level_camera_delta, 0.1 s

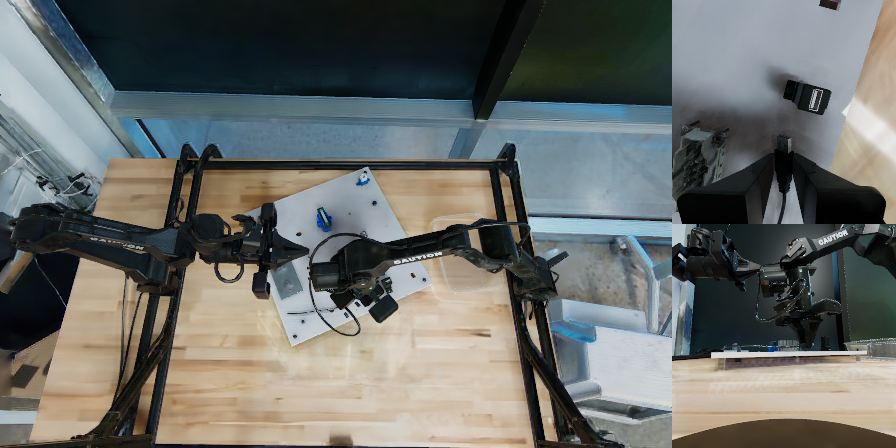R 63 990 280, 9 99 5, 59 -1 -80, 16. Camera 1038, -1 91 42, 100 1 0

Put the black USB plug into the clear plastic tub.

R500496499500500500484
